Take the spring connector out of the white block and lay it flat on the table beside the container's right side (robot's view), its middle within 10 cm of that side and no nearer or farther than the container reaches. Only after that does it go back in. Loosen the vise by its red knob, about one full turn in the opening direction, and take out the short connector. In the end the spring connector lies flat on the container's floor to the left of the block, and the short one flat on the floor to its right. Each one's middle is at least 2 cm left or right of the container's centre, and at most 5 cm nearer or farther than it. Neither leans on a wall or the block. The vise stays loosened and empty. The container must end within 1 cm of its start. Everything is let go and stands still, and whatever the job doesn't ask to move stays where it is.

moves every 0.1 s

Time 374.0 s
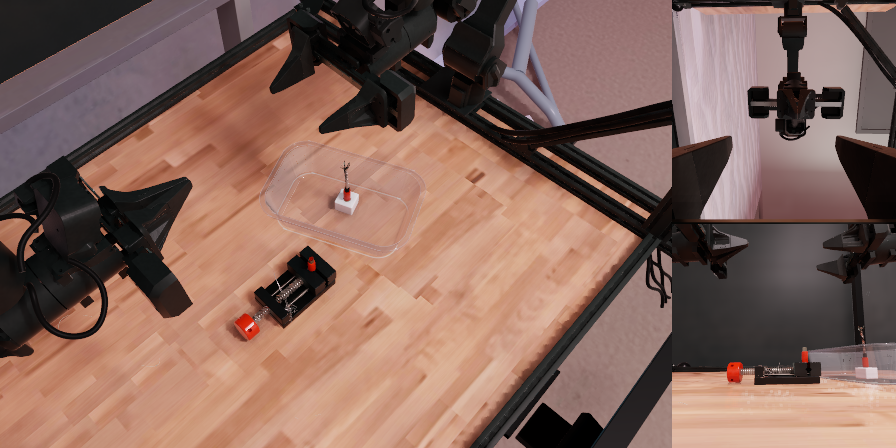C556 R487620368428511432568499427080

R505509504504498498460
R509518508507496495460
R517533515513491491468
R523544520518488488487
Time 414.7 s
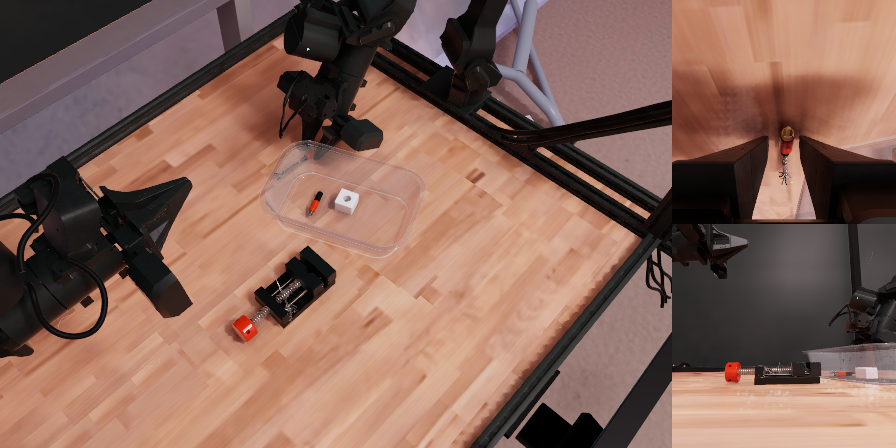C556 R489682406462586465568500426024

hold
hold
hold
R500501500500500500477
R500500500500500500477
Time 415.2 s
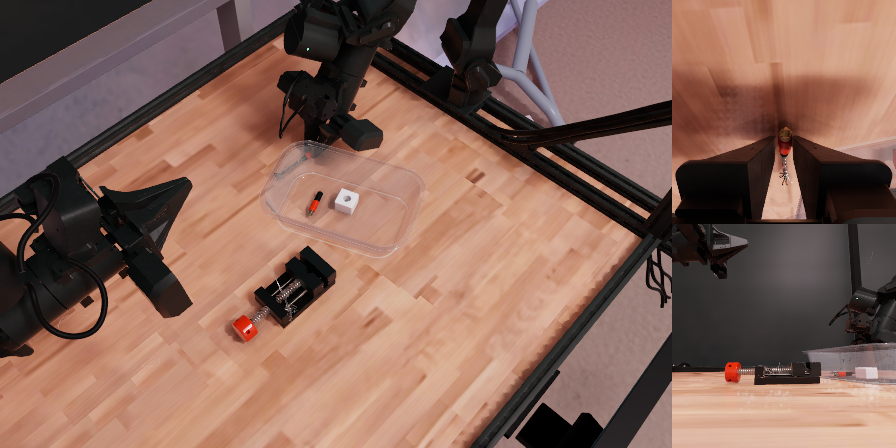C556 R489682406462586466568500426012

R500500500500500500487
R500500500500500500491
R500500500500500500491
R500500500500500500491
R499495504
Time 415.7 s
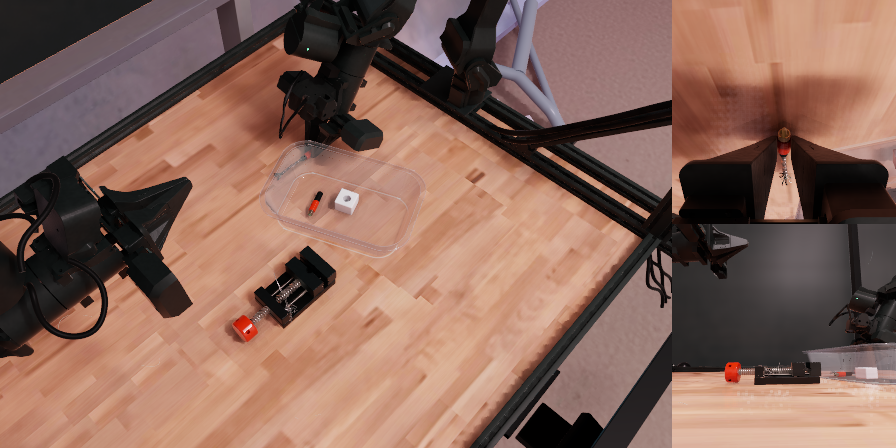C556 R489682406462586466567500426010

R497490508
R495480511
R495474513
R496468510
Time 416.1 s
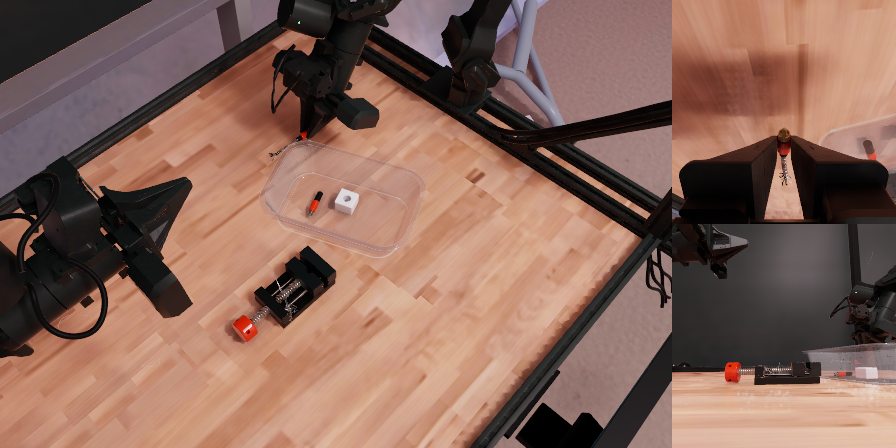C556 R487674411462586466567500426010

R498466506
R500472502
R500480500
R500490500
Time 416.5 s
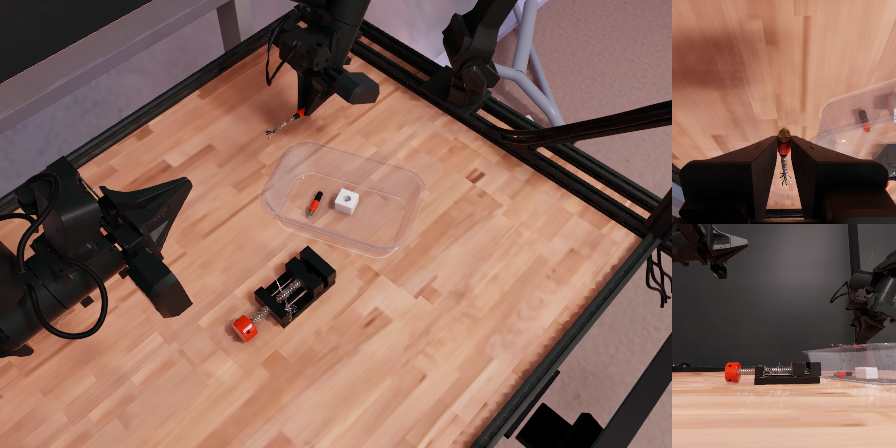C556 R487664412463586466567499426010

R500496499
hold
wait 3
R507500492501500499491
R513500484
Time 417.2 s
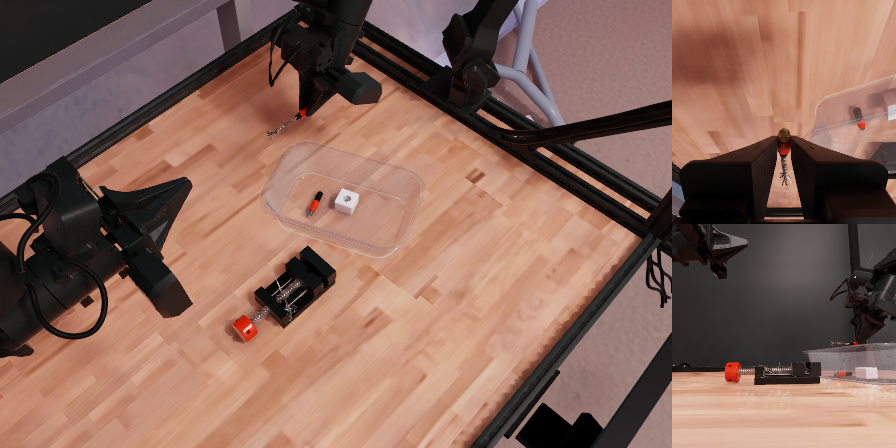C556 R489664409463586466568500426010

R524500471502501497491
R532500463504501495491
R538500457505501494491
R540500456505501494491
